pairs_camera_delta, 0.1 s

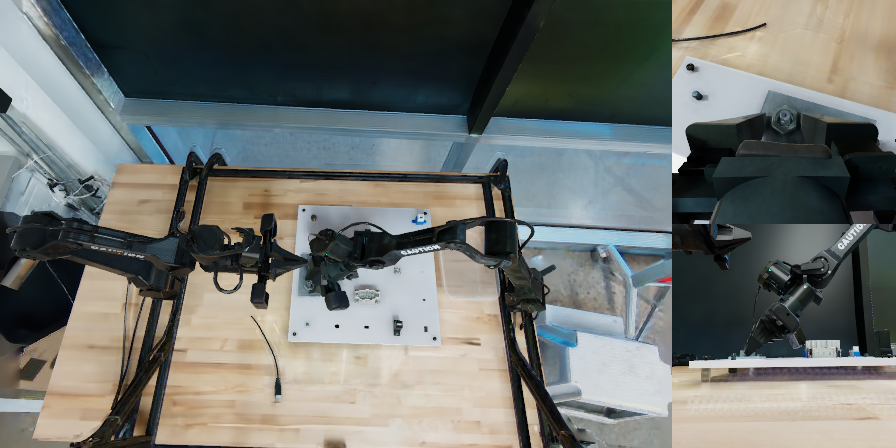R -67 157 997, -66 48 58, -27 -87 41, 35. Camera 1018, 1 -42 -91

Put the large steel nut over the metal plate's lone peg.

position x=+2 y=-1 z=-1 rotation rx=+0.1 ry=+0.1 rz=+0.1 grip=+1
